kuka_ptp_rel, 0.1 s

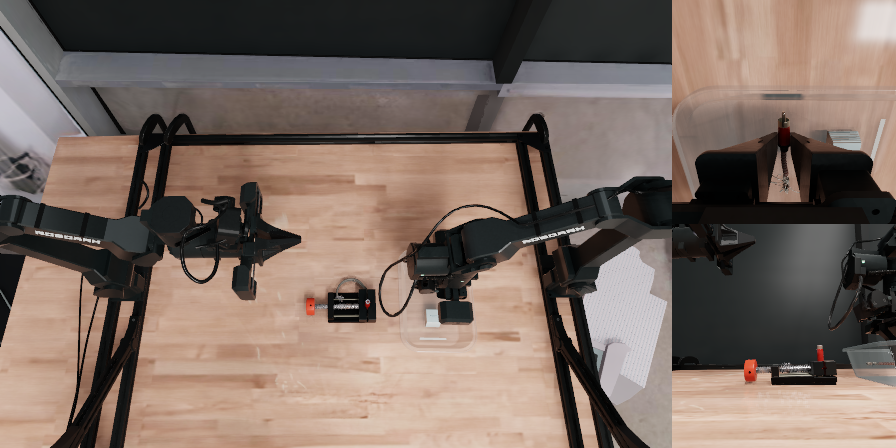R joints 3 88 49 -47 0 4, 252 13 36, 6 0 -100, 2 100 0, 11. Camera 474 311 1012, 0 -41 -91, -100 0 0

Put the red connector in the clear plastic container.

PTP_REL {A1 0.01, A2 0.30, A3 -0.27, A4 0.57, A5 0.00, A6 0.00}
GRIP(0.0)
